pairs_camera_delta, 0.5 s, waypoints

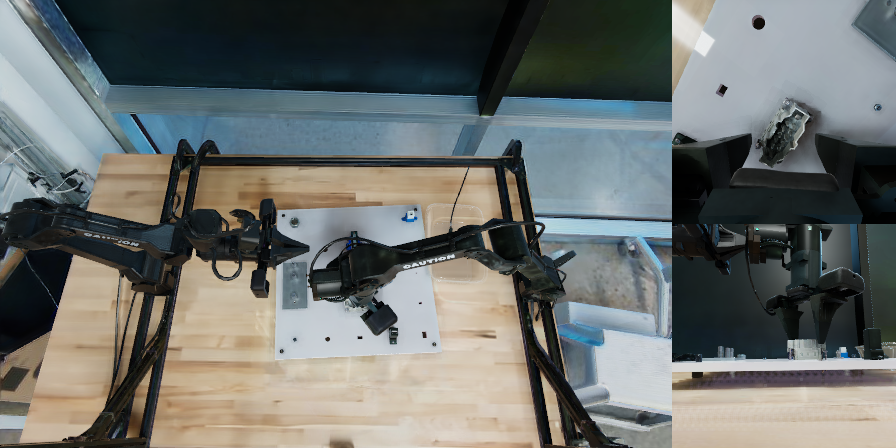R 52 179 985, -1 41 91, -58 -74 33, 61. Camera 1033, -1 -43 -90

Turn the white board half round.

position x=-1 y=+7 z=+19 rotation rx=-0.5 ry=+0.5 rz=-0.2 grip=+1
